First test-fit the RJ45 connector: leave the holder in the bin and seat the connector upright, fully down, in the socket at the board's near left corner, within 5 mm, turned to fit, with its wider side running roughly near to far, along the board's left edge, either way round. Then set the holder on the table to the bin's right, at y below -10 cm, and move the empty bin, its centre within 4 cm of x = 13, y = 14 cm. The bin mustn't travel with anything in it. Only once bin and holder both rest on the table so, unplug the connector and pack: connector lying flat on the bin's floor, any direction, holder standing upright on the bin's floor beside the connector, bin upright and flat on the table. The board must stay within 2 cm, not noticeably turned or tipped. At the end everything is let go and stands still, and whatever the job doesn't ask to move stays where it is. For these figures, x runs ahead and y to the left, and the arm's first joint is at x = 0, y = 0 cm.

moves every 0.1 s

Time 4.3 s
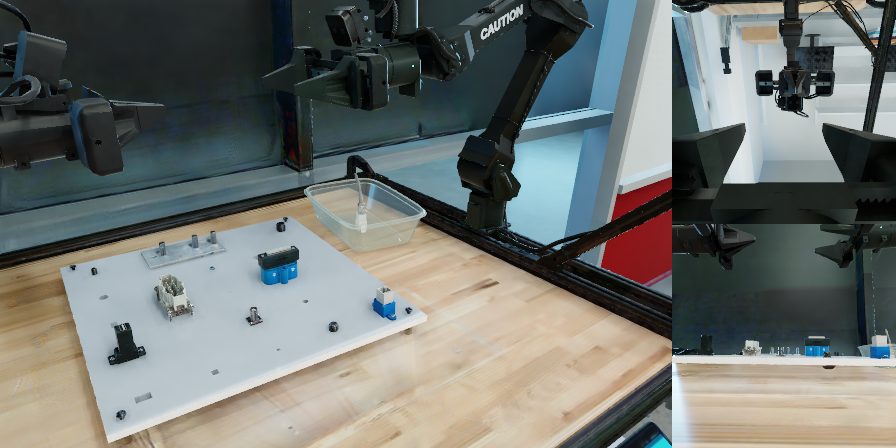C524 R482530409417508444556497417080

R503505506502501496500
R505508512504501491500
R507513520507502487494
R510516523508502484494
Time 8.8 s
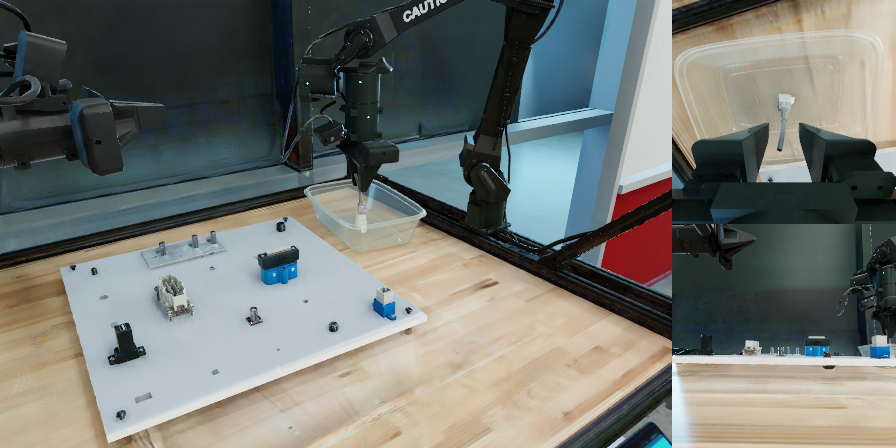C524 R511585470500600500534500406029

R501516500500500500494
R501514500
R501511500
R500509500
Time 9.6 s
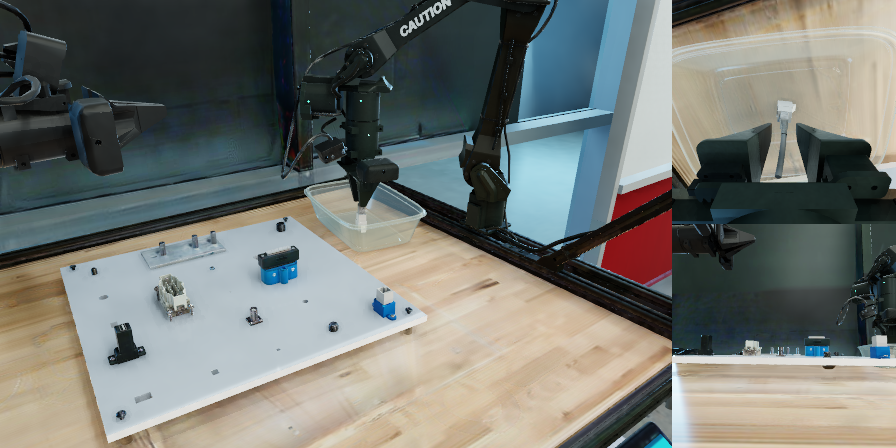C524 R511592470500600500534500406025

R500507500
R500505500
R500502500500500500476
R500501500500500500476
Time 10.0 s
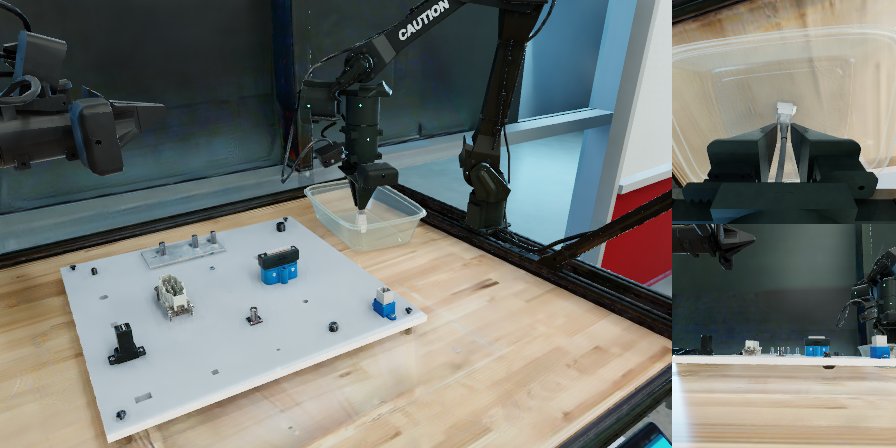C524 R511593471500600500534501406011

R500501499500500499488
R501501499500500499493
R501500500500500500493
R501500500500500500493
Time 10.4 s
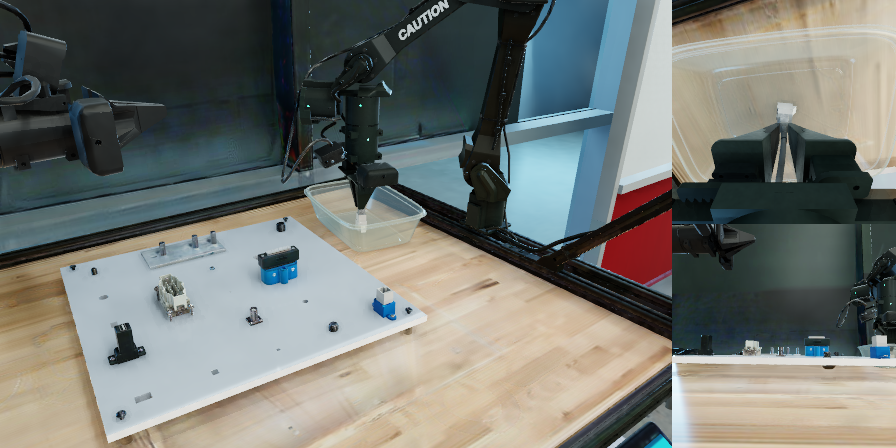C524 R511593471500600501534501406008

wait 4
R500497500
R500493500
R499486500
R499482500
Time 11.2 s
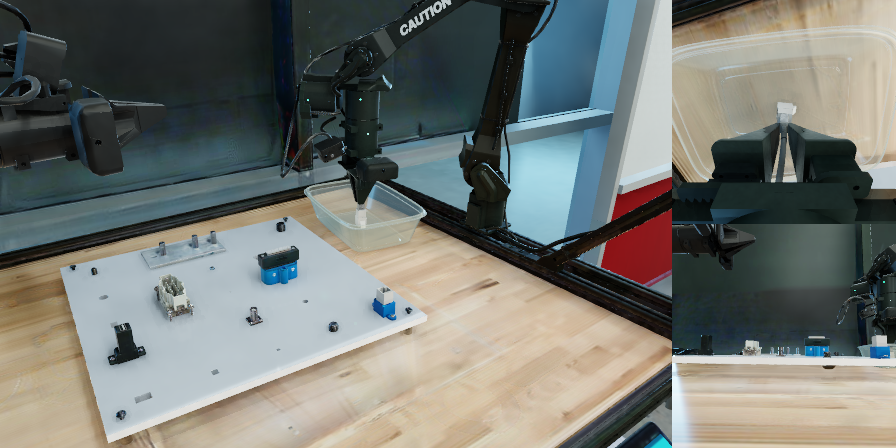C524 R511590471500600501534501406008

R499474494
R500468488501499501493
R500477476502498501493
R501491467502497500493
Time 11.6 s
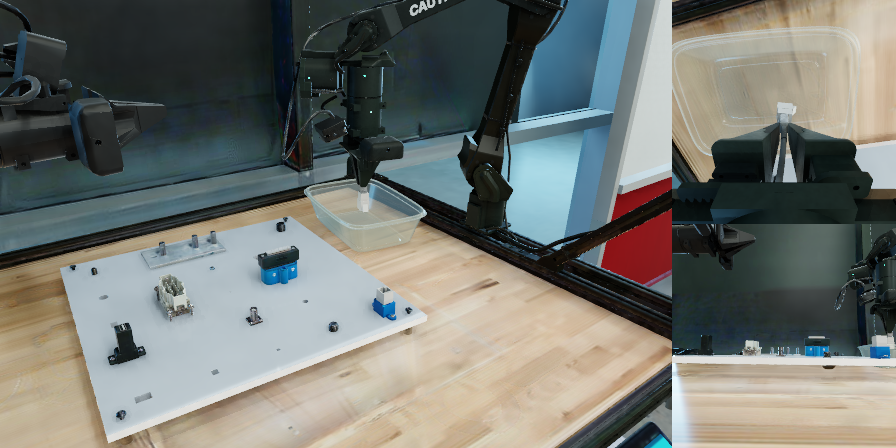C524 R511581463500600502536502407008

R501497465502497500493
R501496465502498500493
R501497464502498500493
R501497464502497500493
